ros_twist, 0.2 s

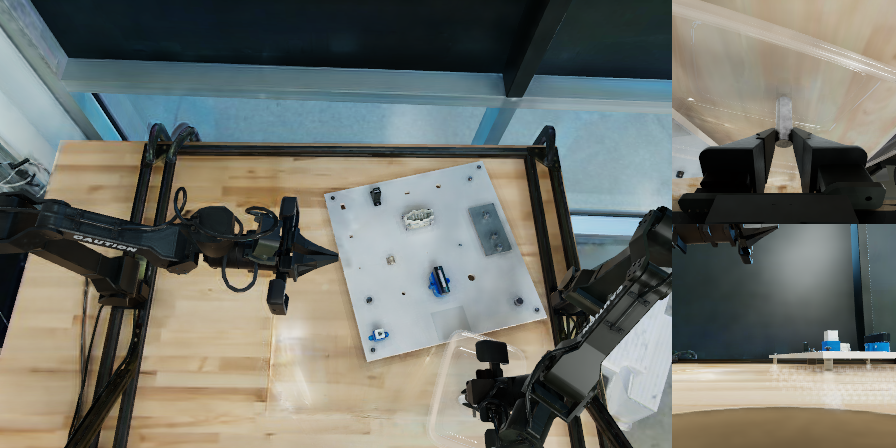R 234 201 51, 49 -2 -87, -1 100 -2, 16. Camera 486 304 1043, 0 -42 -91, -100 -2 1

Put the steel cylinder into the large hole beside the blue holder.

twist: {linear: {x: -0.007, y: -0.014, z: 0.164}, angular: {x: 0.03, y: -0.07, z: -0.06}}
gripper: {position: 0.000}
